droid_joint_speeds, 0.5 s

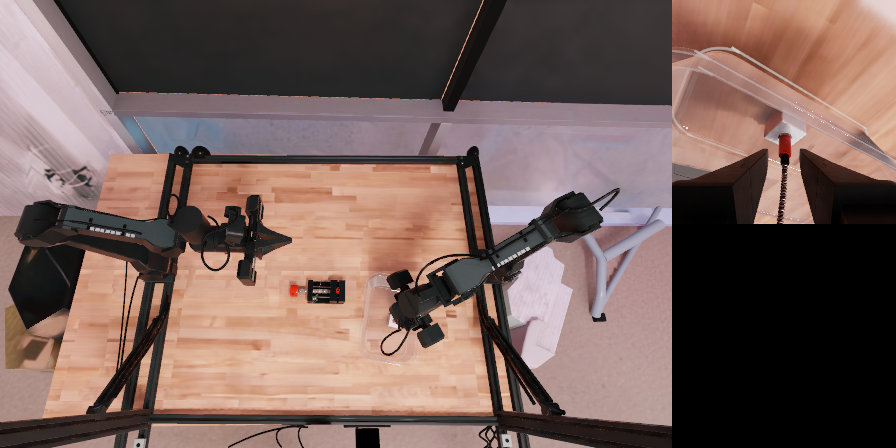R joints 25 80 38 -24 0 0, 264 124 52, 36 17 -92, -43 91 0, 25. Camera 473 301 1055, -4 -40 -92, -100 1 4

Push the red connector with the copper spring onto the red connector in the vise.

[0.00, 0.10, -0.02, 0.12, 0.00, 0.00, 0.71]
